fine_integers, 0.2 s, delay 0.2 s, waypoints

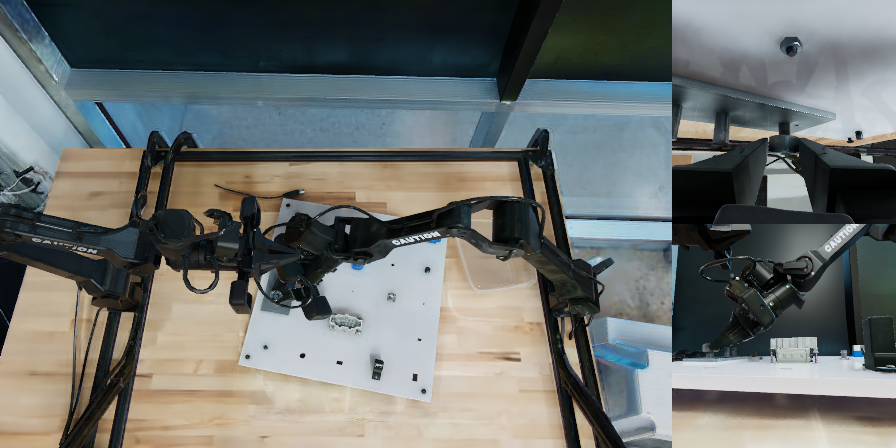R 589 -12 56, 70 32 -64, -39 92 2, 24. Camera 461 294 1020, 1 -43 -90, -100 0 -1
58880,-1221,5557,-4477,22328,2378,2378

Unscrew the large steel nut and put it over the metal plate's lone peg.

58884,-1234,4595,-4485,22205,2522,0
